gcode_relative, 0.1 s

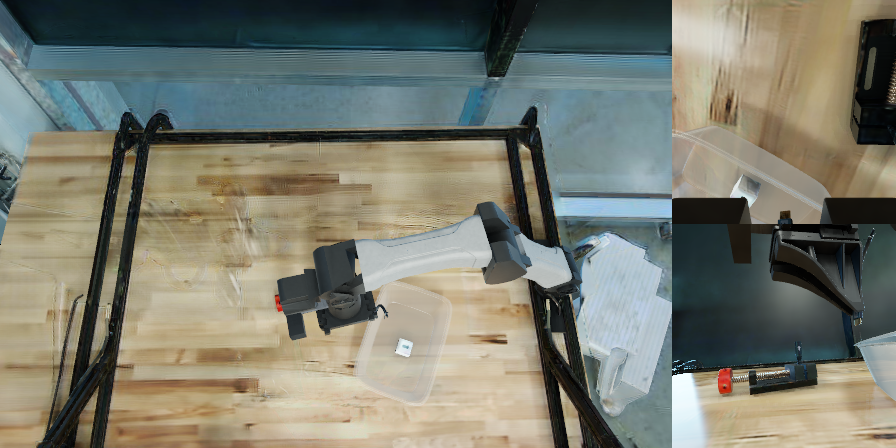R 377 81 109, -10 8 -99, 20 -98 -10, 8. Camera 444 312 1067, 0 -40 -92, -100 1 0

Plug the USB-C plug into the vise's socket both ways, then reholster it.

G91 G1 X-8.1 Y7.0 Z-3.7 A-1.0 B0.5 C3.9 S0.0
